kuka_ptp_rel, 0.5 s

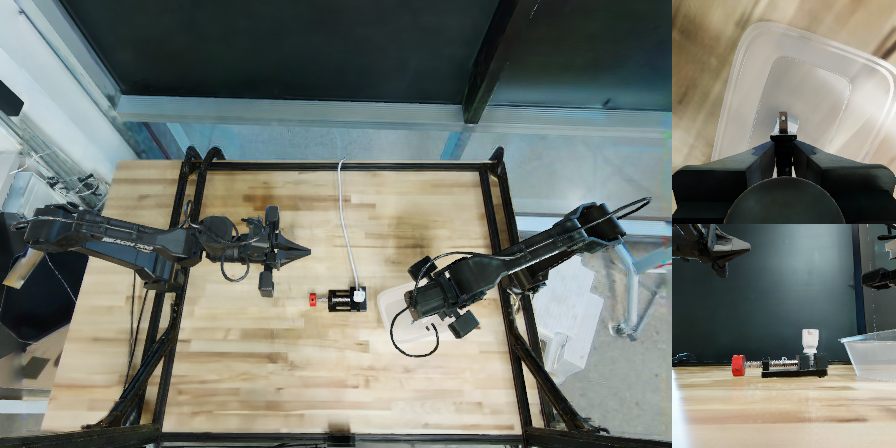R joints 20 86 60 -64 6 -14, 239 67 96, 5 -10 -99, -56 82 -11, 13. Camera 473 294 1029, 0 -42 -91, -100 -1 0

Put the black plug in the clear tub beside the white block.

PTP_REL {A1 1.66, A2 4.51, A3 1.78, A4 -4.71, A5 -0.32, A6 -1.57}
GRIP(0.0)
